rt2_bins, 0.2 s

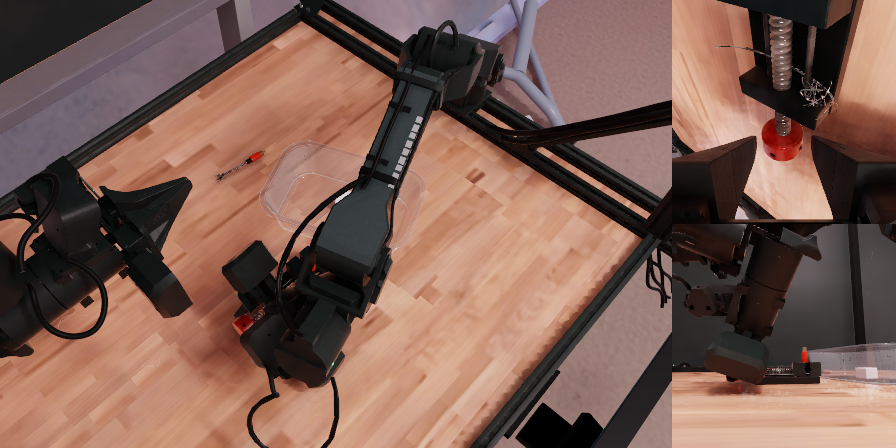R 534 58 29, 39 -55 -74, 2 81 -59, 42. Camera 684 355 735, -40 -39 -83, -70 72 0

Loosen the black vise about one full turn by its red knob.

0 128 127 128 128 128 128 126
